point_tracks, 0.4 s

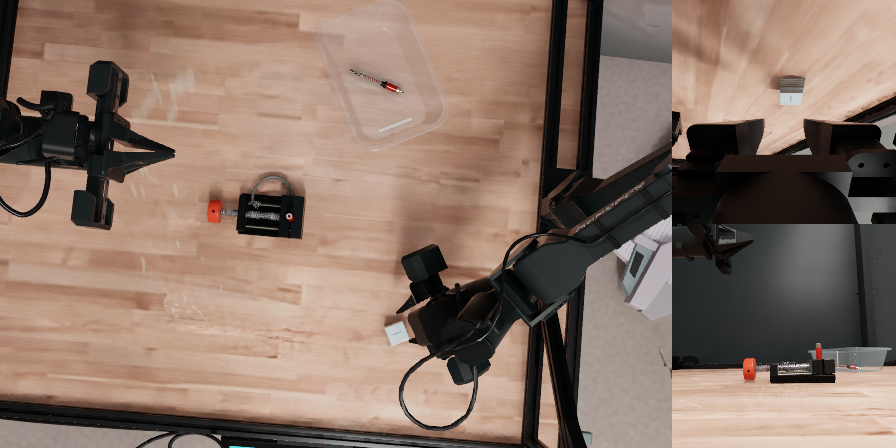R 107 144 979, -61 33 72, 39 92 -8, 40. Camera 1054, 0 -8 -100
0: (473.8, 303.8, 0.893)
1: (401.9, 304.9, 0.982)
2: (418.8, 343.8, 0.977)

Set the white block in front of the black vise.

0: (474.6, 310.7, 0.897)
1: (401.5, 311.9, 0.984)
2: (419.2, 351.1, 0.979)
